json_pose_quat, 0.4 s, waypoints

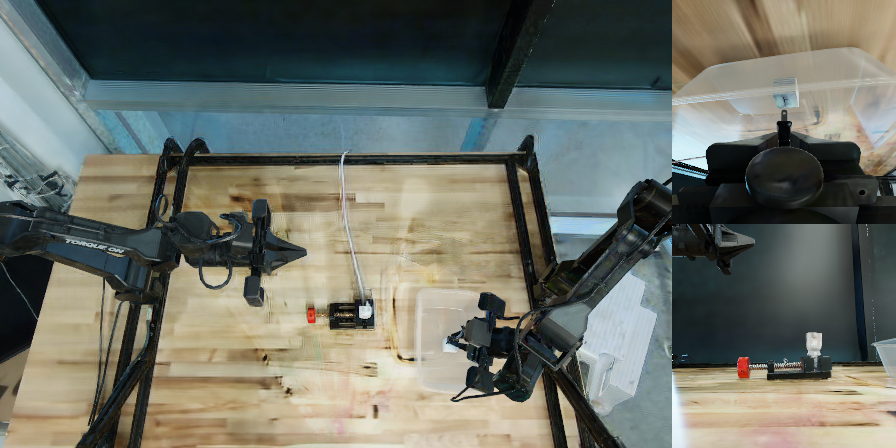R 229 115 71, 63 -19 -76, 26 97 -4, 12. Camera 462 305 1038, 2 -42 -91, -100 -1 -2
{"arm": {"position": [0.229, 0.115, 0.071], "rotation": [0.344, 0.116, 0.930, -0.062], "gripper": 0.012}}

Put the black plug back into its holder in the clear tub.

{"arm": {"position": [0.227, 0.116, 0.062], "rotation": [0.343, 0.117, 0.930, -0.063], "gripper": 0.000}}
